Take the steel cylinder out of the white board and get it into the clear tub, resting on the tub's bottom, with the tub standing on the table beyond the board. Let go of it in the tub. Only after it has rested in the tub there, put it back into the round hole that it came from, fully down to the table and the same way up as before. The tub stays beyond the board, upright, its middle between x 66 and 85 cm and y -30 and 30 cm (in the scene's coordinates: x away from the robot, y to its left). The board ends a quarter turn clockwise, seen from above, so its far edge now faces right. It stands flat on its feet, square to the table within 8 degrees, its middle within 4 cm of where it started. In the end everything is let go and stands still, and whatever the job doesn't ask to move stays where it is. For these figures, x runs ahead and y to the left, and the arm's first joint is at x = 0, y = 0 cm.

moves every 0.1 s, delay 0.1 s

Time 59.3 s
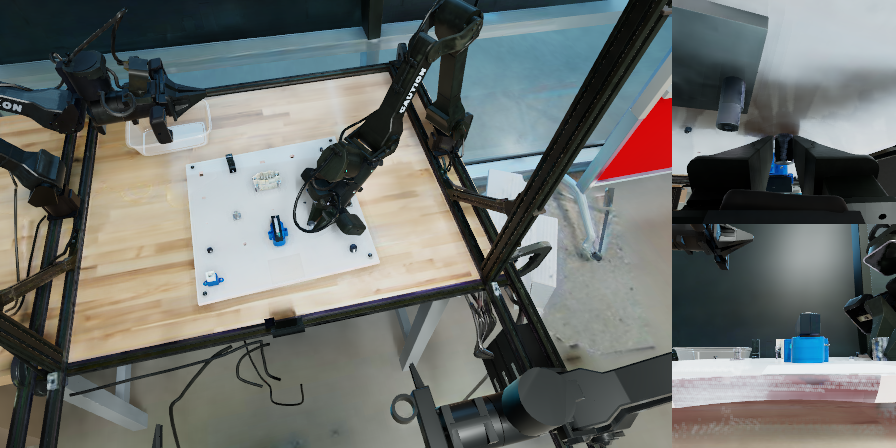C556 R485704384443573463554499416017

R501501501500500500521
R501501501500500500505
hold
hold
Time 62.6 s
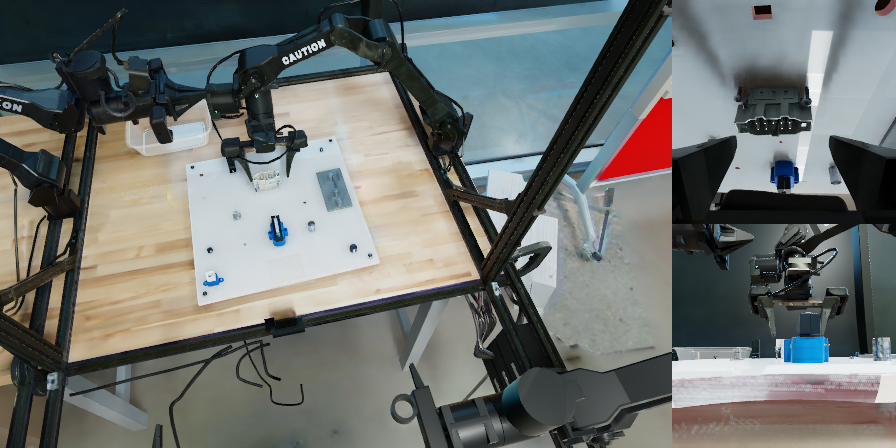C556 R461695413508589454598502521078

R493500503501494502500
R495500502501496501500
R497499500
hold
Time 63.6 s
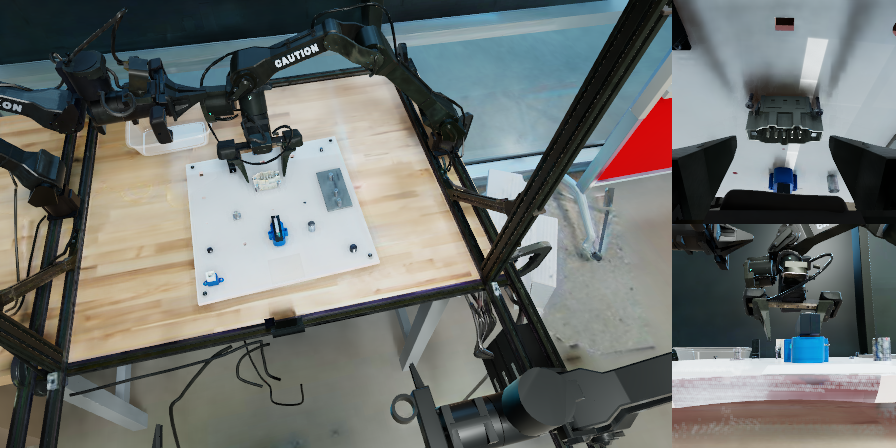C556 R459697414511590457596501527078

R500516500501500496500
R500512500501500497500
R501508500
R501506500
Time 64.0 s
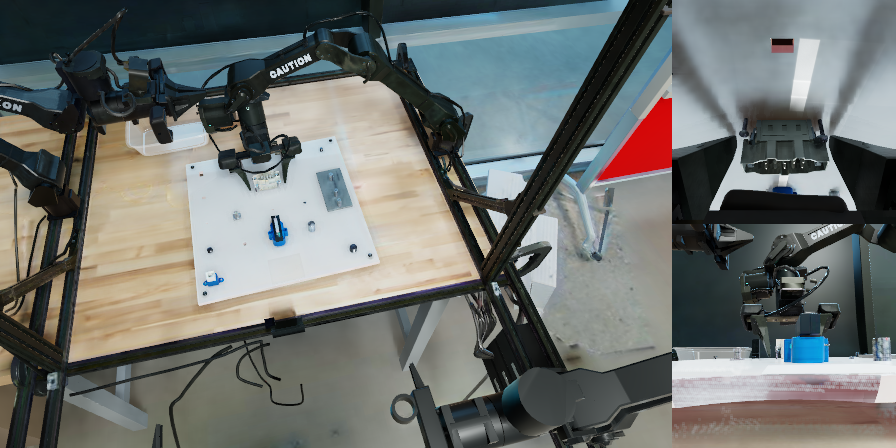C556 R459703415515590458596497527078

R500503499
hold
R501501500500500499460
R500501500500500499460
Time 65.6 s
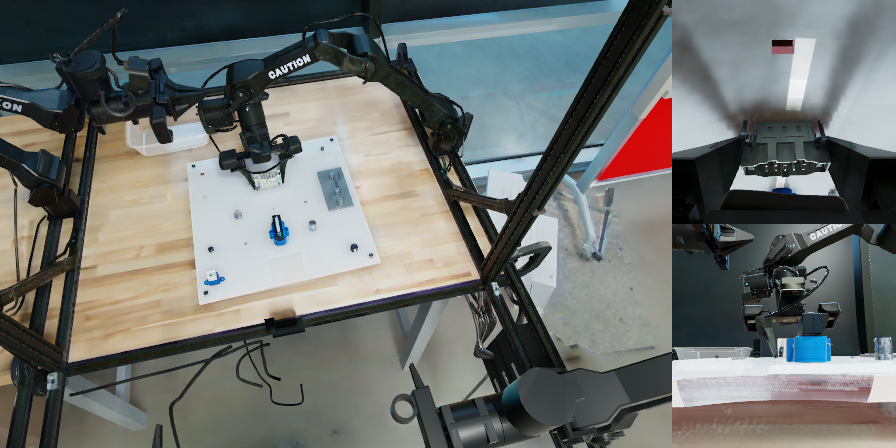C556 R460703415516590459596495527063

R500496499
R499496499
R498496499
R499496500
R499496499
R499496499499504501490
R499496499499508501490
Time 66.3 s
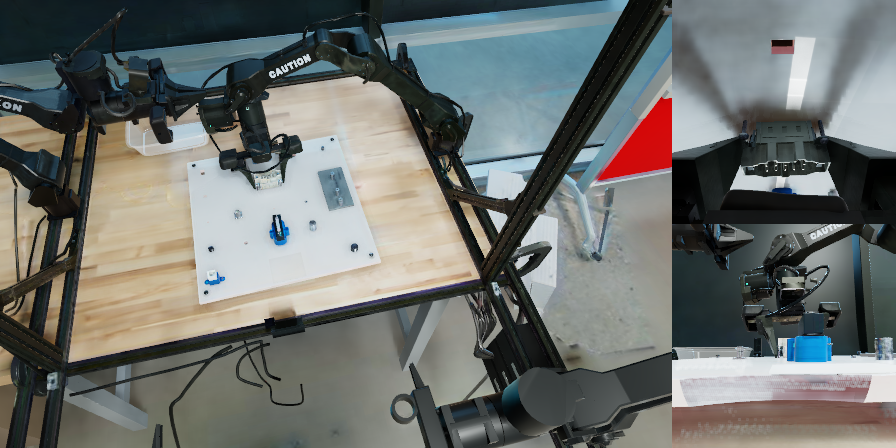C556 R460703415516590459596495526063

R504496503500513501490
R508495506500515501490
R510495508499517501490
R510495508499517501490
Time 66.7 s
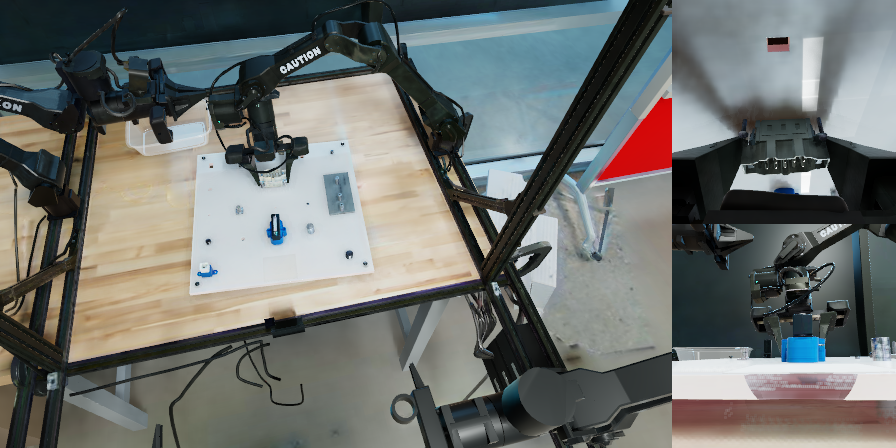C556 R463703417510590458599494510063

R509495509499517501490
R508495509499516502490
R507495509500516502490
R507495508500517501490
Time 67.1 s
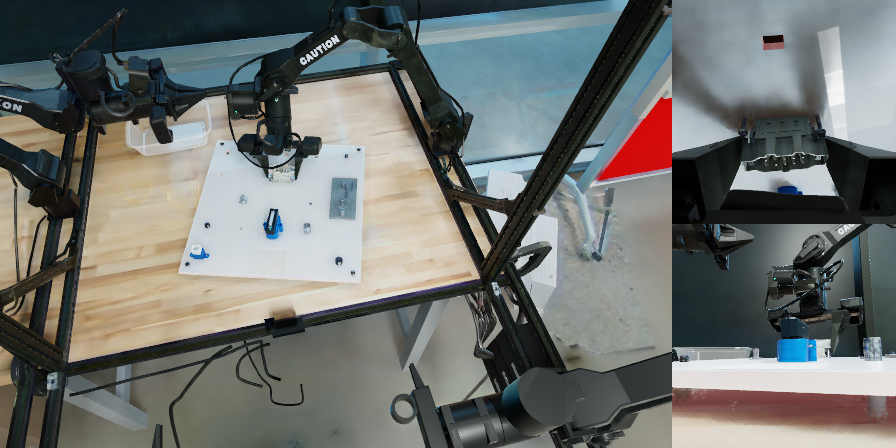C556 R468702420500590457599494487063

R505495508499517501490
R505495508499516501490
R504495508500515502490
R503495508500516502490
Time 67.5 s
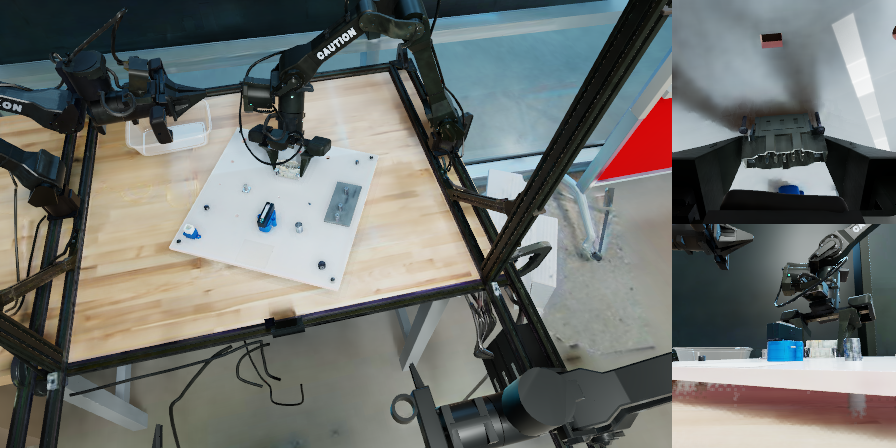C556 R471702424491591459594494466063

R503495507499516502490
R503495506499516501490
R502496504500517501490
R502496503500517502490
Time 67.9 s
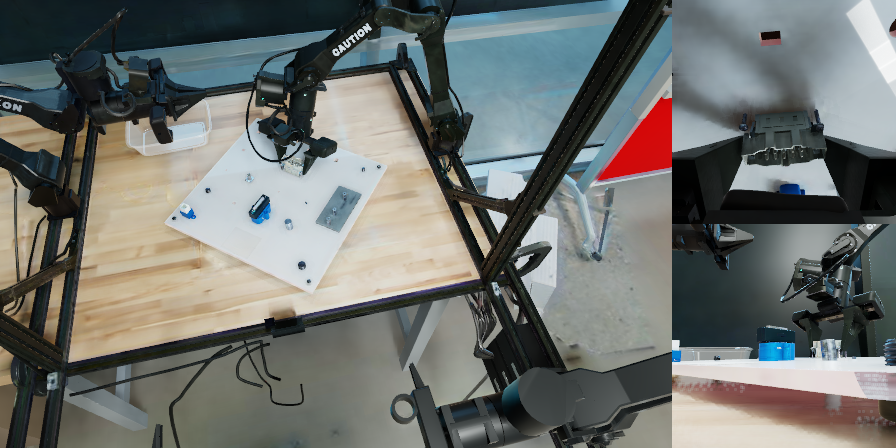C556 R473701426482591463584495446063

R503495501500518502490
R503496499500518501490
R503496495500519501490
R503495493500519502490
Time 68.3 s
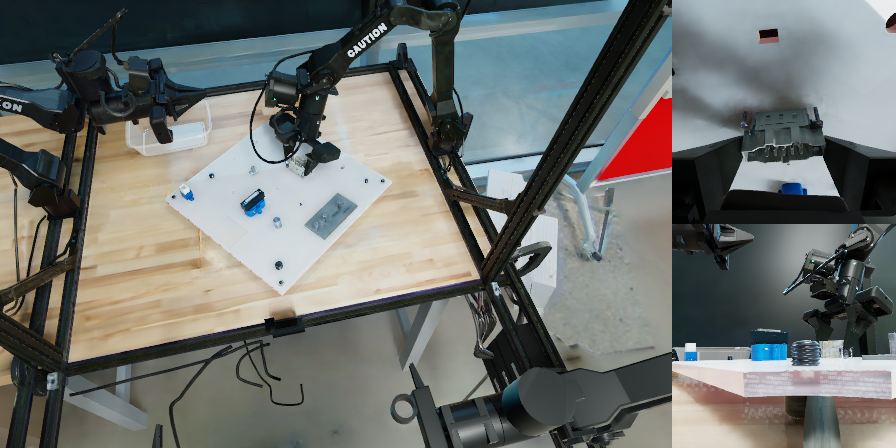C556 R476700426473591470569496428064

R503495490500519502490
R504497488500518501490
R503497486500517501490
R502497485500516501490
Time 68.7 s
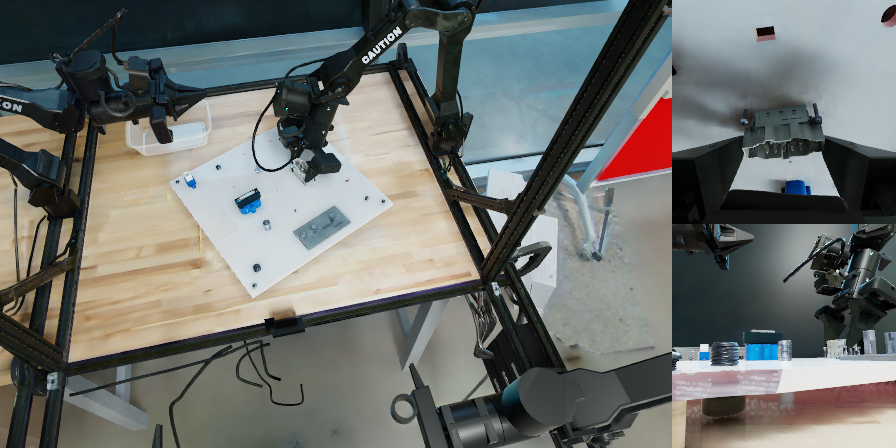C556 R478700421466591478549497413063

R502497484500516501490
R503497483500516501490
R502498490500510501490
R501498491500508501490
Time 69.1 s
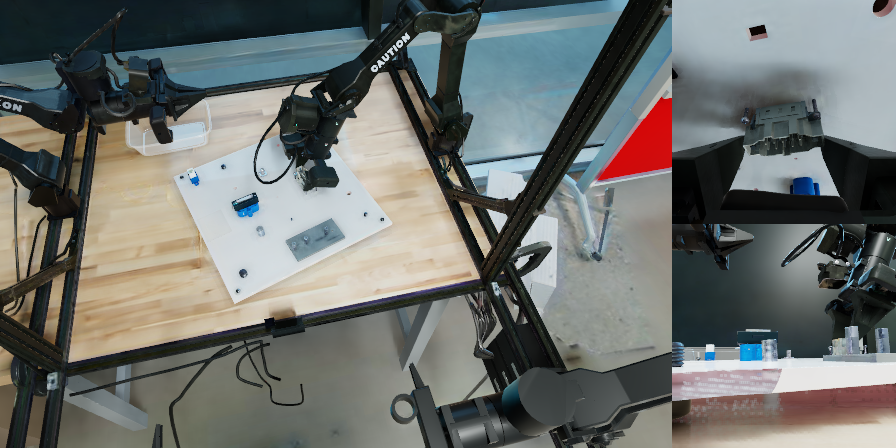C556 R479699415461591488529499404063

R501499491500509500490
R501498489500509500490
R499498493499506501490
R499498494499505501490
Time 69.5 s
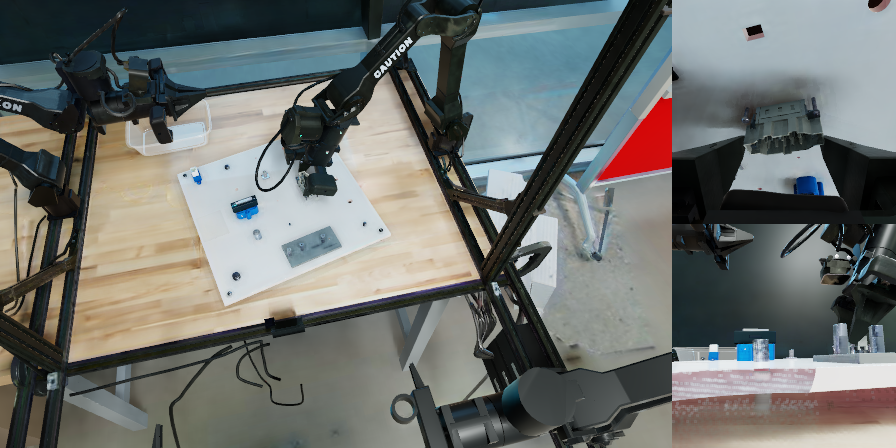C556 R480699411460591492520500402063

R499499494500506501490
R499498494500507501490
R500498494500506500490
R500498494500506500490
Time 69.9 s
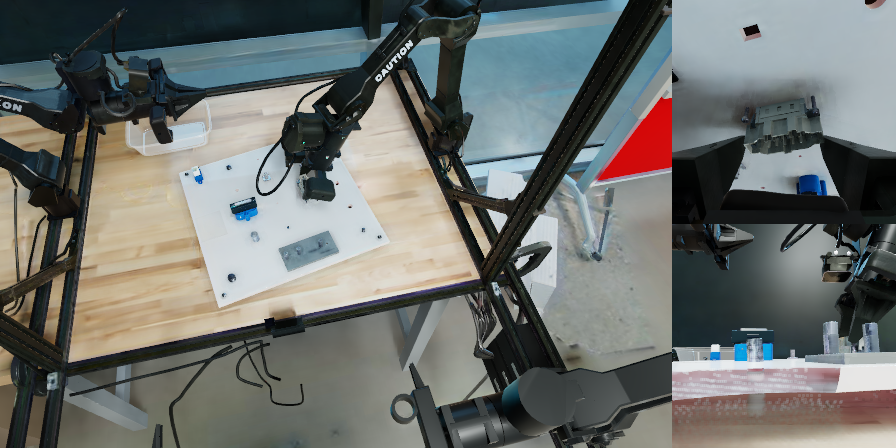C556 R480698409459591495514500401063

R499499495500505501490
R498499497499503501490
hold
R498499500
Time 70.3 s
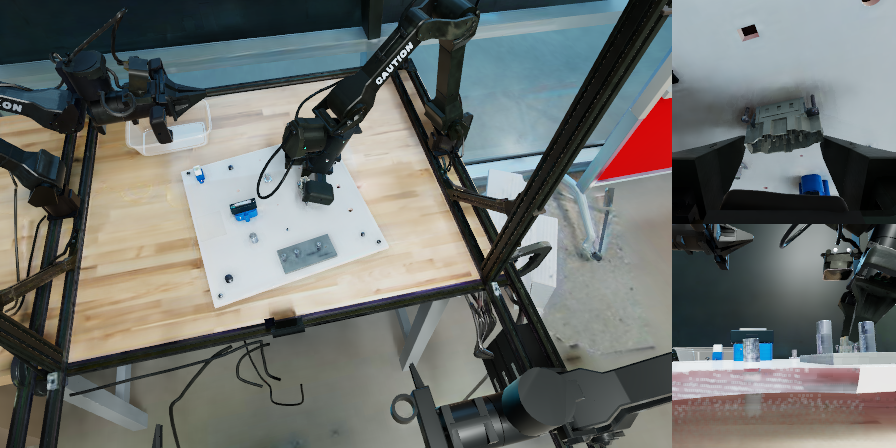C556 R481698408459591497509500400063

R499499499
R499499499
hold
R499499500500500500517
R499499500500500500517
R498499500500501501515
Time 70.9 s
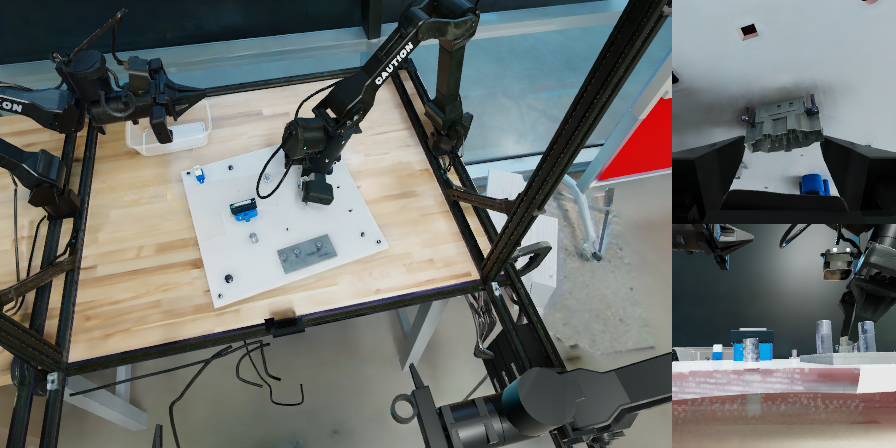C556 R480697408458591496508500400076

hold
R501502501
R502502501
R502502500
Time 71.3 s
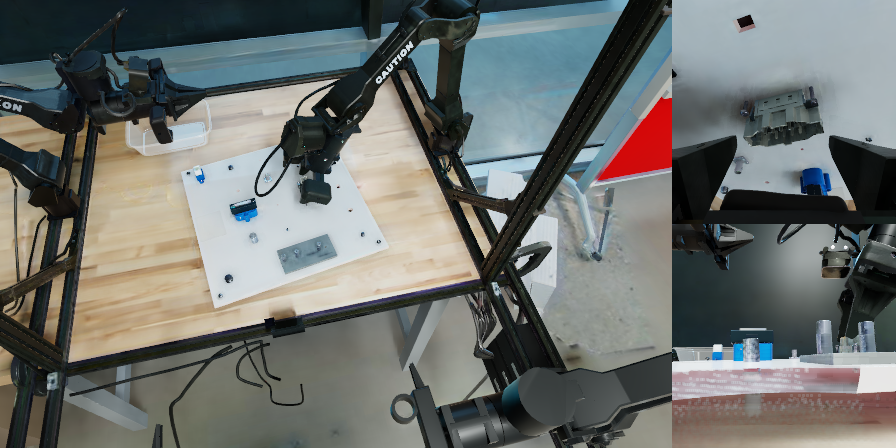C556 R480697408458591497507500400078

R503504501501492497500
R504505501501485494500
R505506501502481493500
R505507500502481494500
R504510500501485496500
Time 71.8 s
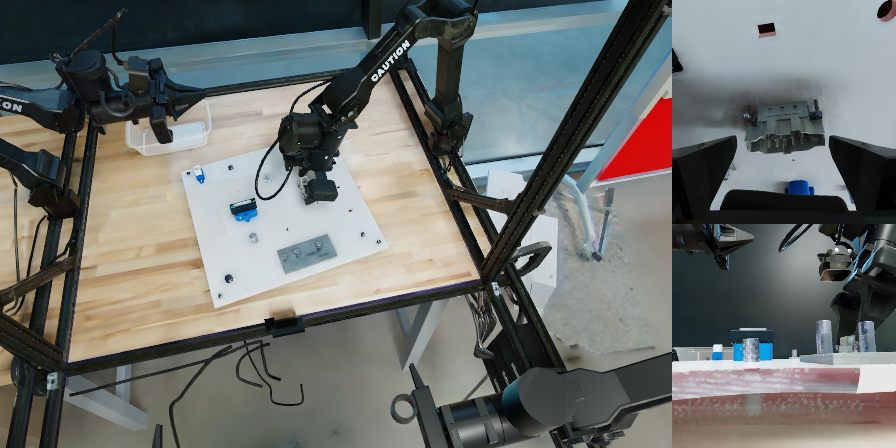C556 R481699408465593491526500403078

R503513501500491497500
R502512501500495497500
R501509501501497498500
R501506500
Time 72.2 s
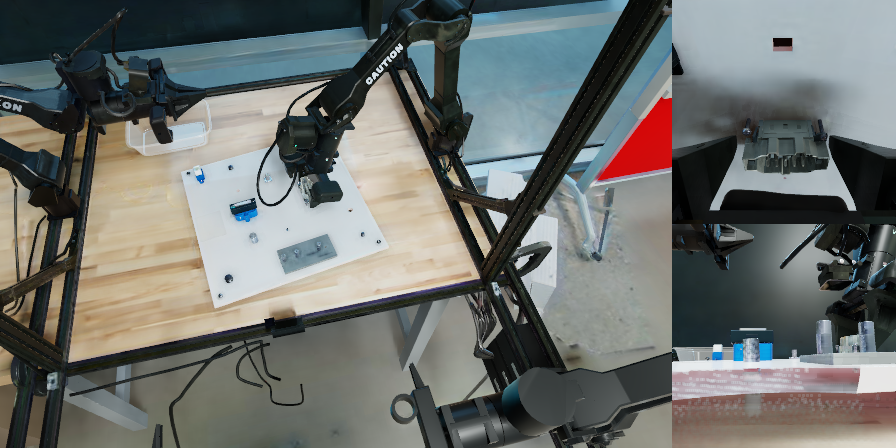C556 R482703408470595487537499407078

R501504500
R501502500
R501501500500500500460
R500501500500500500460
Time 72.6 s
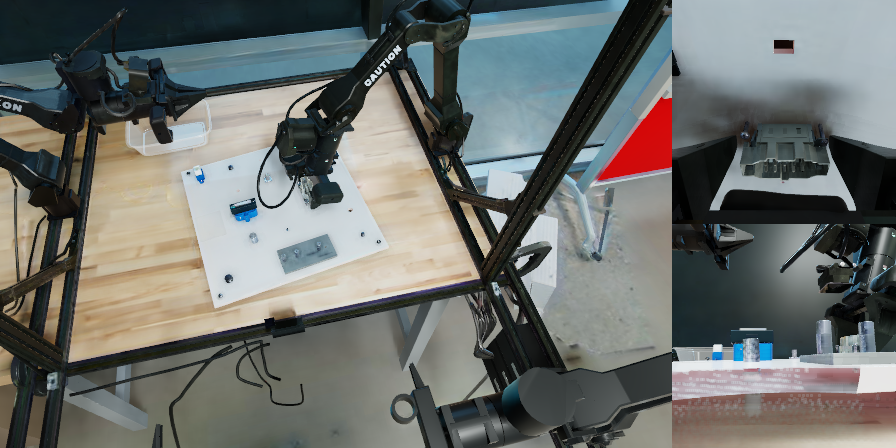C556 R482704408471595487538499408073

R500501501500500500460
R500501501500500500460
R501501501500500500460
R501502501501500500460
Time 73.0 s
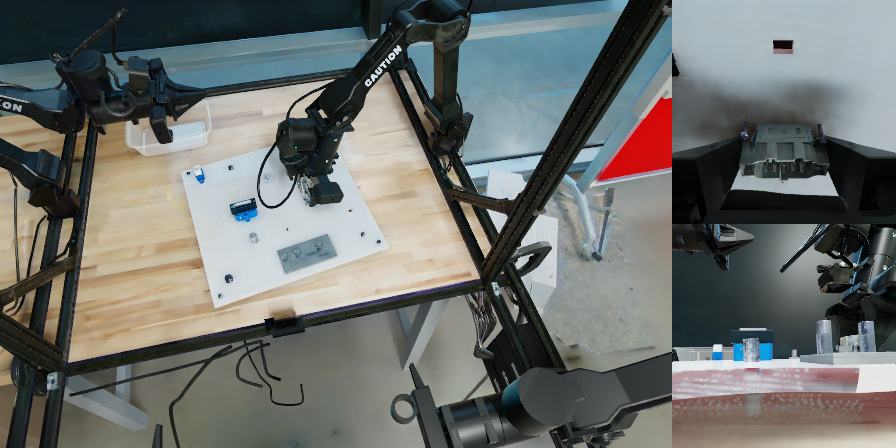C556 R482704408470595486538499408062

R501498501
R501495501
R501493500
R500491500
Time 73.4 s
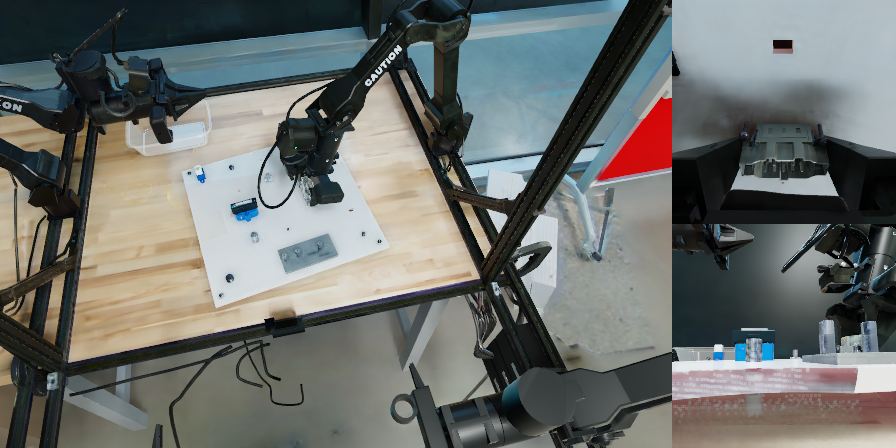C556 R483704408472595488538499408062

R498491499
R497494500
R497495499
R497495499
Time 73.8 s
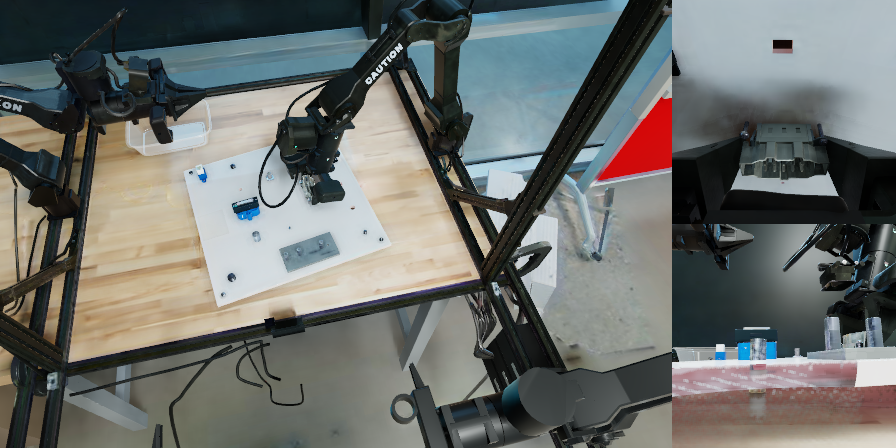C556 R484703409473596488538499407062

R497496499
R497496499
R497496499
R497496499
R497495498499503501490
R497495498499506501490
R496495494499509502490
R496496493500510501490
R495496493500509501490
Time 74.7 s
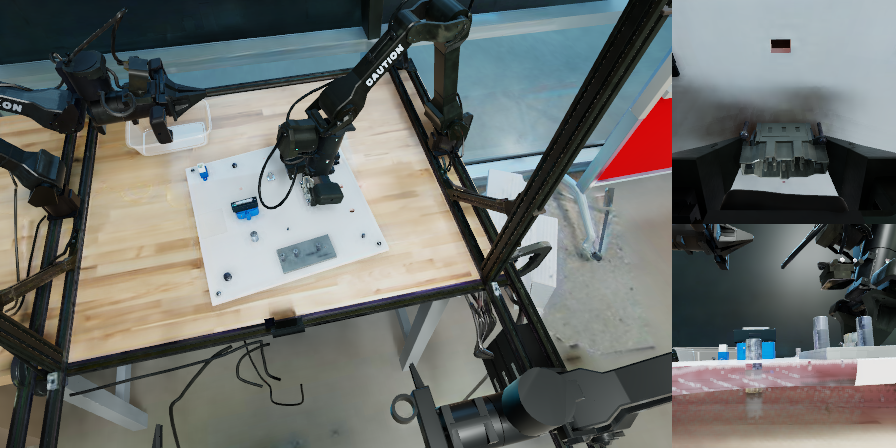C556 R483702407472596490531499405062

R495496497500505502490
R496496497499505502490
R496496496499506501490
R495496494500508501490
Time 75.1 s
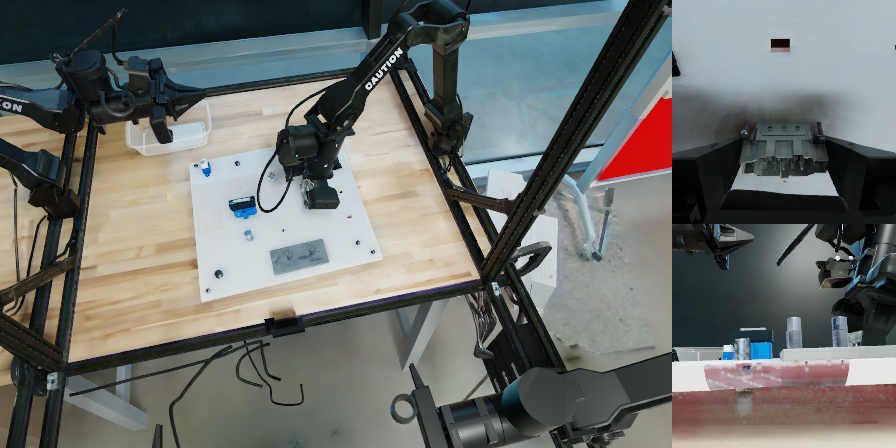C556 R483703405471596493523500403062

R495495494500507501490
R496495497500504502490
R497496499
R497497500
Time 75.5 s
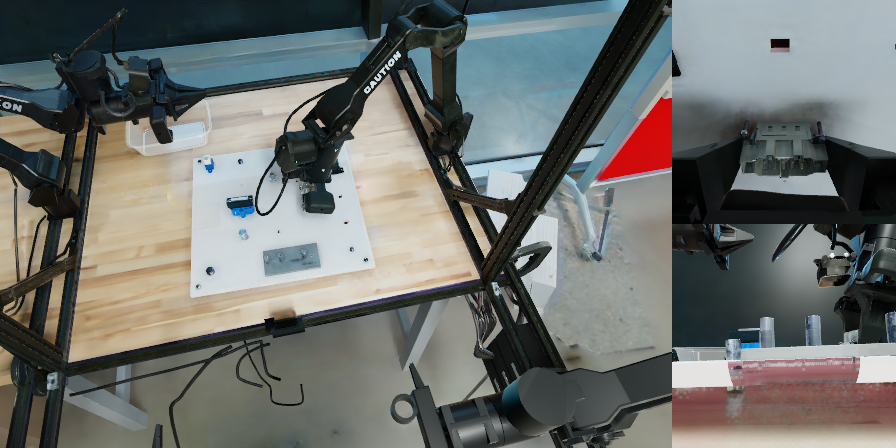C556 R482702403471596496516500401062

R497497500
R497496500
R497496500
R497496500
R497496500
R497498500
R497500500
R497498500499501501518
R497497500499501501518
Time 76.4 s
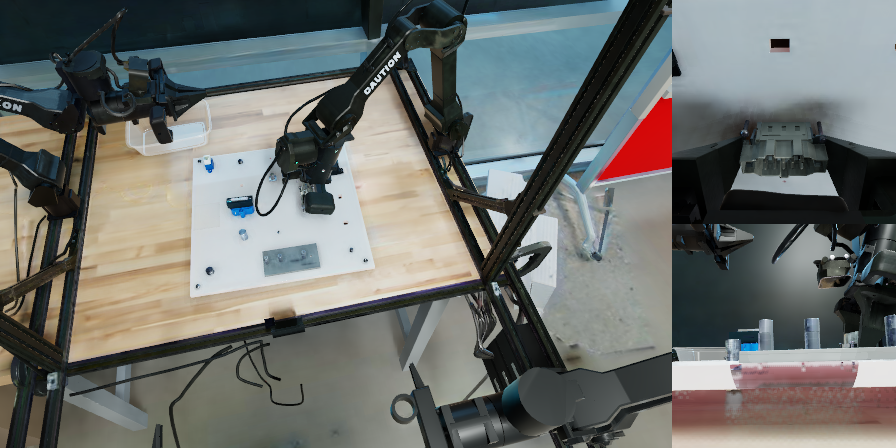C556 R482703404470595496516500401063

R497495500500500501516
R501499501
R501489501
R501480501
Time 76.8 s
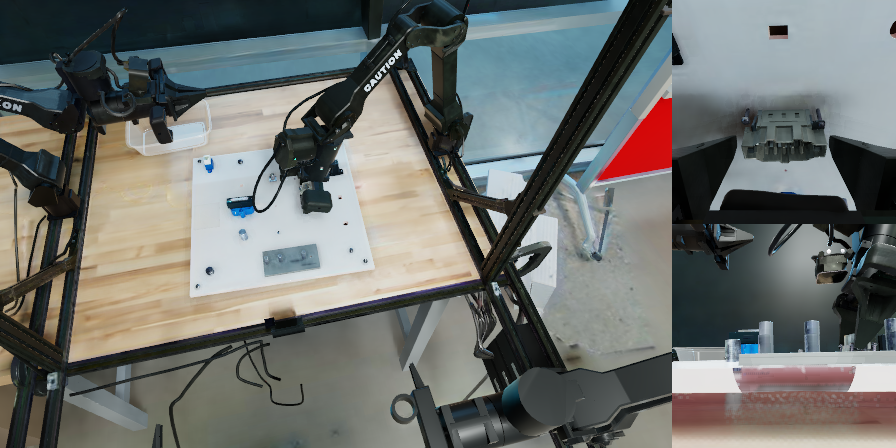C556 R481700403469595495514500401078

R509465502
R519456504
R529452507
R535454509
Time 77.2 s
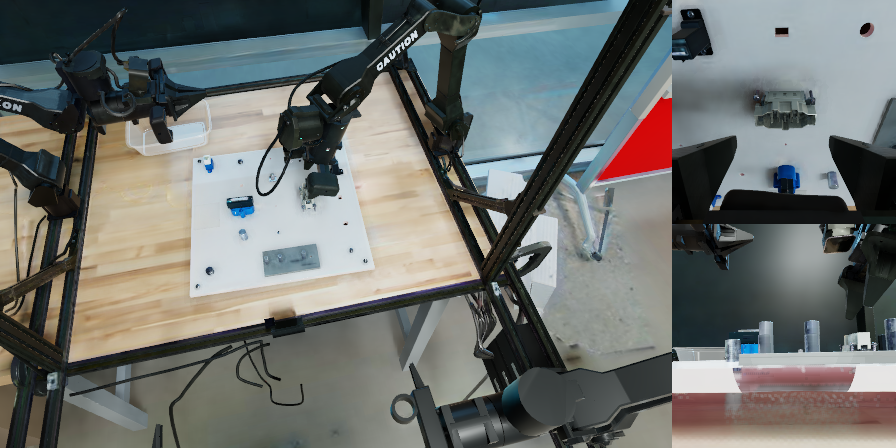C556 R487683405468595495515500401078

R523474506
R508492502
hold
hold
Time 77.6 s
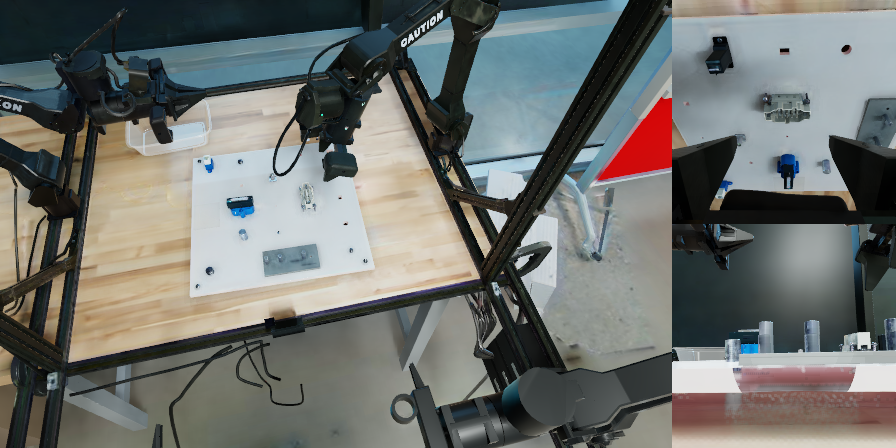C556 R493676406468595495515500401078

hold
hold
hold
hold
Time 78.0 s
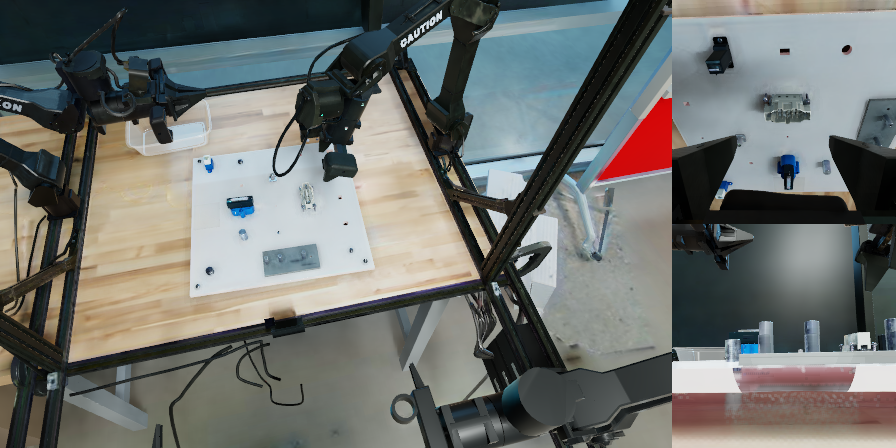C556 R493676406468595495515500401078

hold
hold
hold
hold
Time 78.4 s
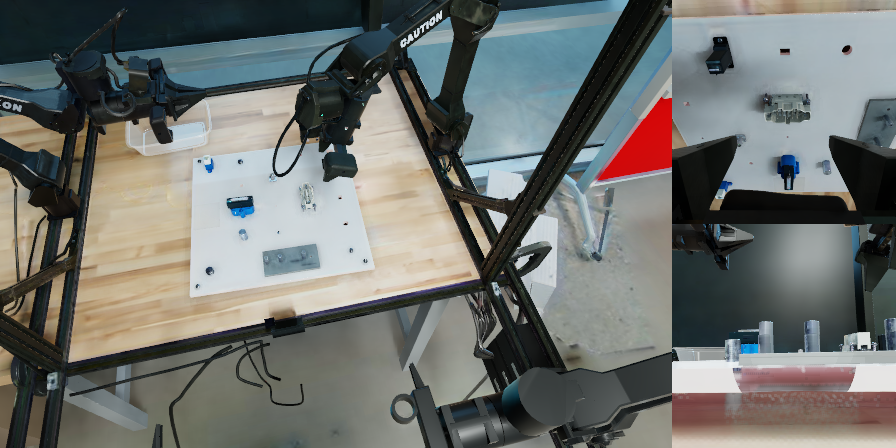C556 R493676406469595495515500401078

hold
hold
hold
hold
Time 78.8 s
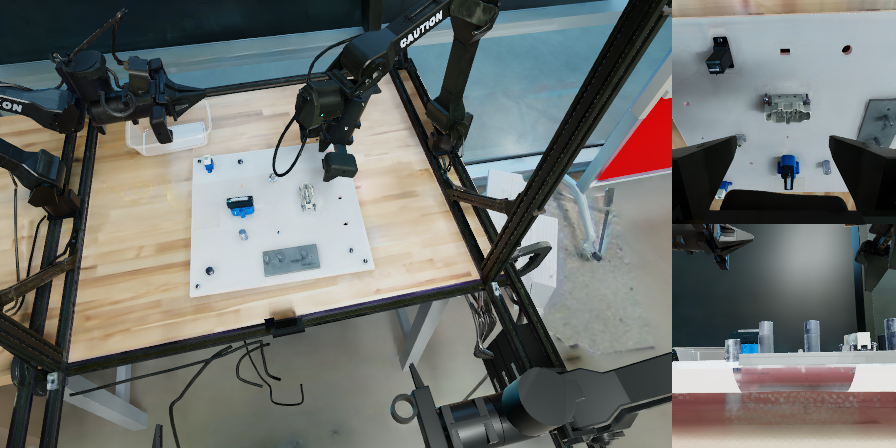C556 R493676406469595495515500401078

done
